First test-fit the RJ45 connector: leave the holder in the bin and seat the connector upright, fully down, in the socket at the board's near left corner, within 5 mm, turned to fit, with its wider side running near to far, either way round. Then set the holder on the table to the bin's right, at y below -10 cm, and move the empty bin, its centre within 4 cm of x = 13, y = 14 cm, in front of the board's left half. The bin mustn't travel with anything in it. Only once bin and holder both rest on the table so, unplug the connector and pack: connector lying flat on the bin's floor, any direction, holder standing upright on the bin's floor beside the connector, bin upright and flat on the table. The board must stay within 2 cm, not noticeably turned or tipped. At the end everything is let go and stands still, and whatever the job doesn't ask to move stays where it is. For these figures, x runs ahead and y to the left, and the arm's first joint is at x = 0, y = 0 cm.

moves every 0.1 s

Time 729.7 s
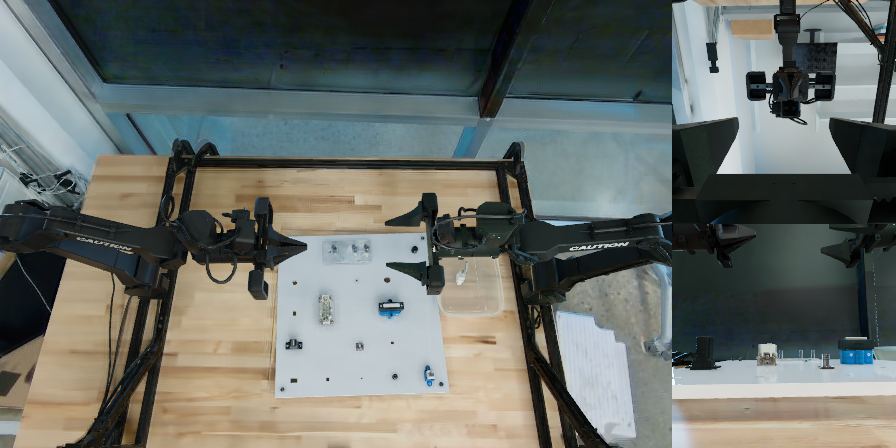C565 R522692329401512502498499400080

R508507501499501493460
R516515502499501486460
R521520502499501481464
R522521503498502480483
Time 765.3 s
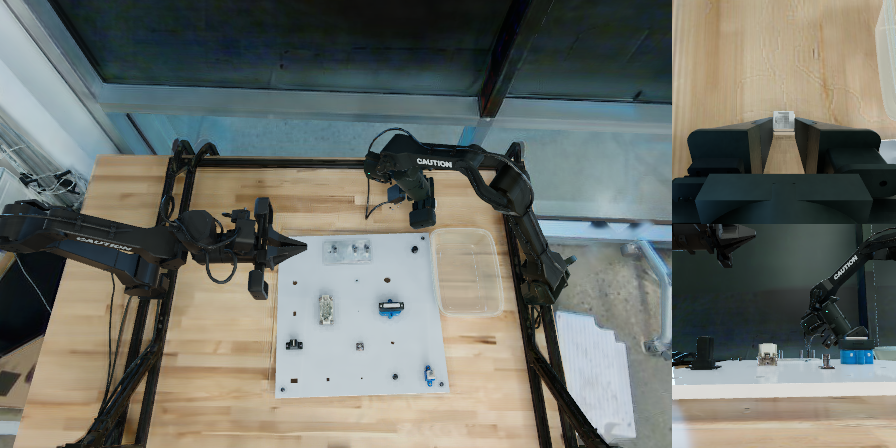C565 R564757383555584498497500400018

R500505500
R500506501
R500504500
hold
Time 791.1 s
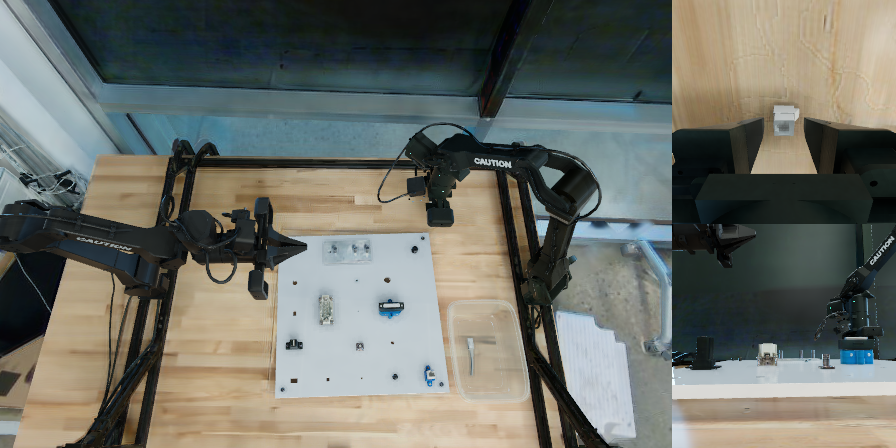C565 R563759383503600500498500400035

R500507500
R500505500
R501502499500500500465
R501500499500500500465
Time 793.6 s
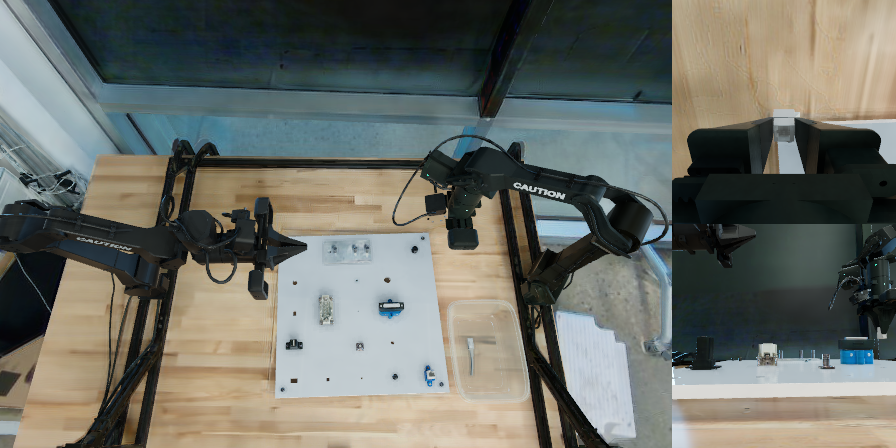C565 R569739359503600500499500400018

R511500465
R510500465
R510501464500499500490
R510501465
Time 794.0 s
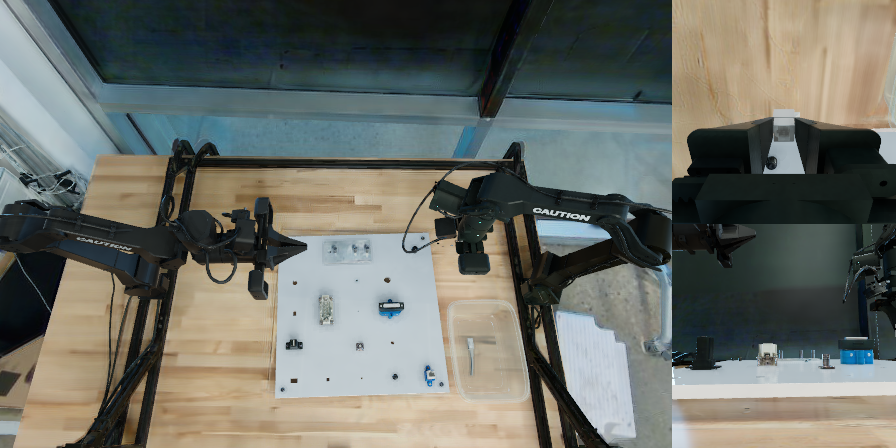C565 R573739346503600500500500400018

R510501465
R510501465
R510500464
R510501465
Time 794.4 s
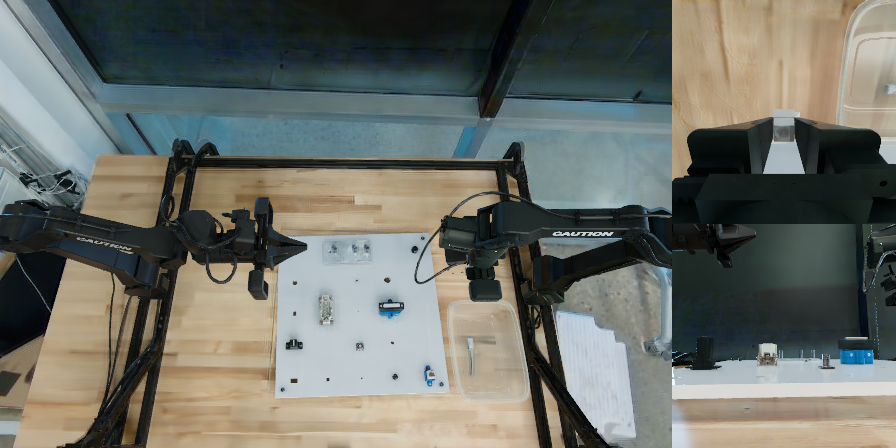C565 R577739330503600500500500400018

R510501465499500500490
R510501465
R510500464
R510500465
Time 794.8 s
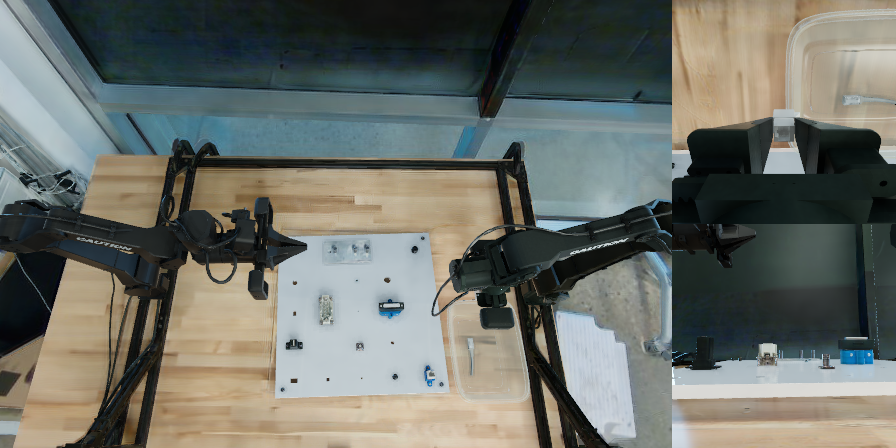C565 R581739316503600500501500400018

R510500465
R510501465500500500490
R510501464
R510501465499500500490
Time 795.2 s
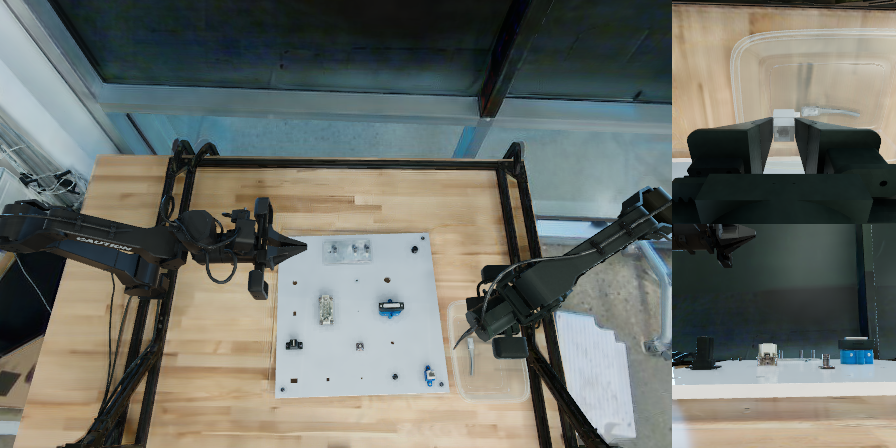C565 R585740302503600501501501400018

R509509468
R507518470
R505517479
R502520490
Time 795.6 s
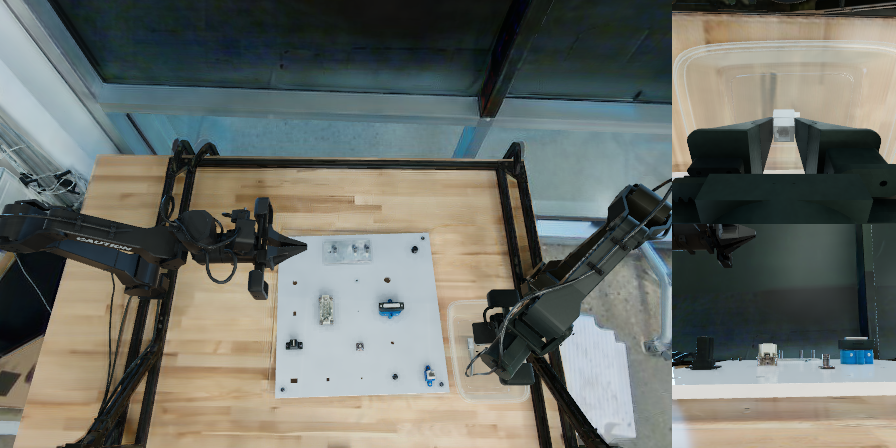C565 R587745292502600500501500400018

R500524496
R500524498
R500516499
R500513500
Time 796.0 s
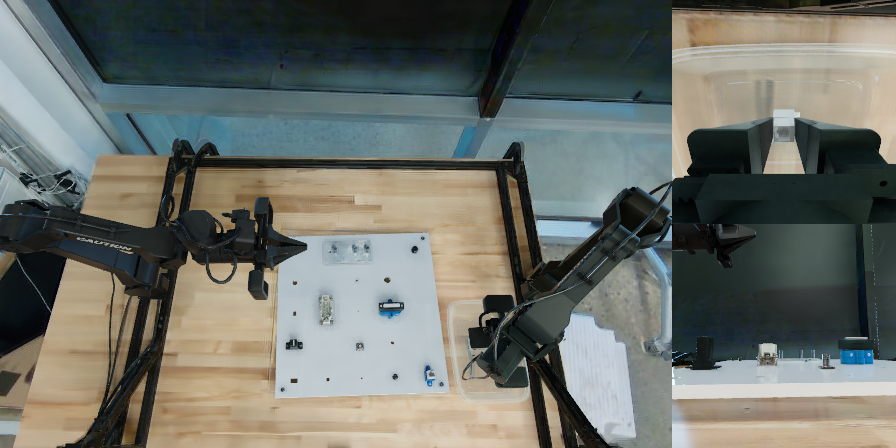C565 R587753292502600501501501400018

R500512500
R501511500
R500509500
R500508500
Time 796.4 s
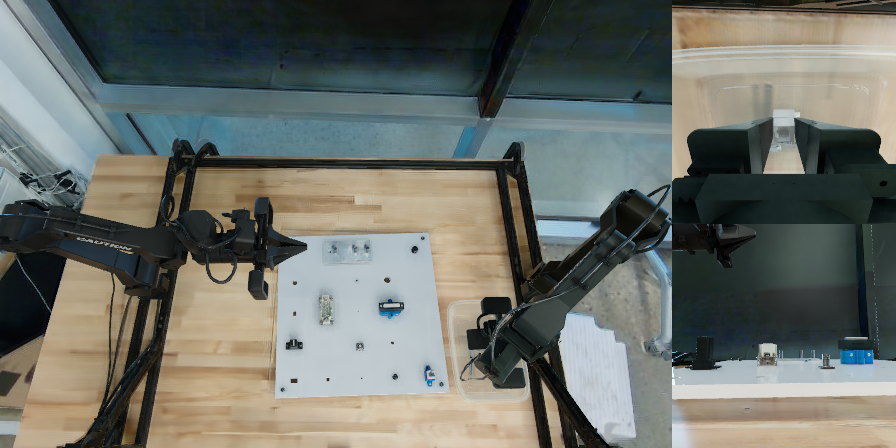C565 R588757292502600501501501400018

R500505500
R500505501
R500505501
R500506500
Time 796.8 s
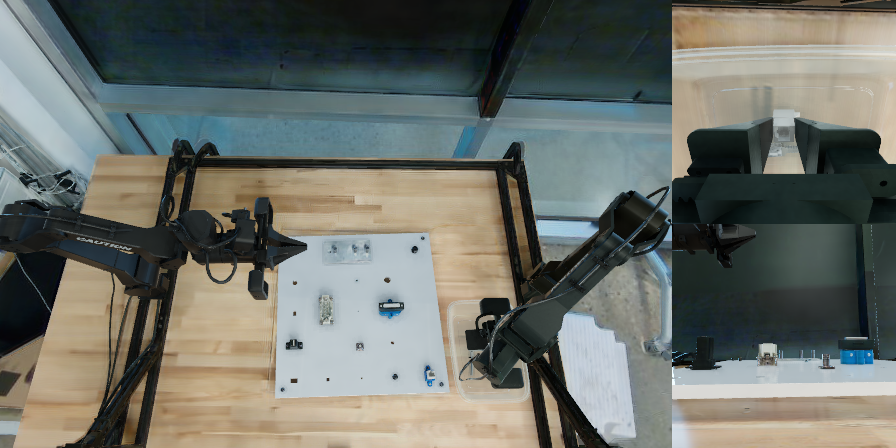C565 R588759292502600501501501400018

R500506500
R500503500
hold
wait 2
R500501501500499500515
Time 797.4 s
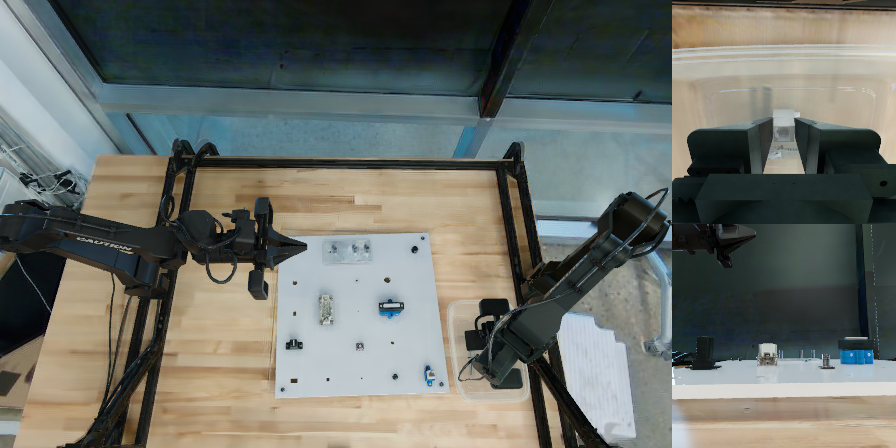C565 R587760292502600501501501400018

R500501501500499500515
R500500500500500500513
hold
hold
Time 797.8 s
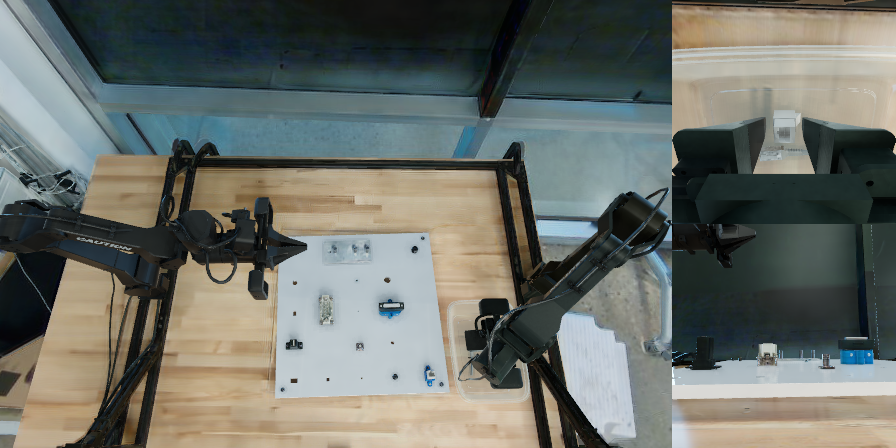C565 R588760292502600501501501400032

hold
hold
R500489500
R500478500
R500465500
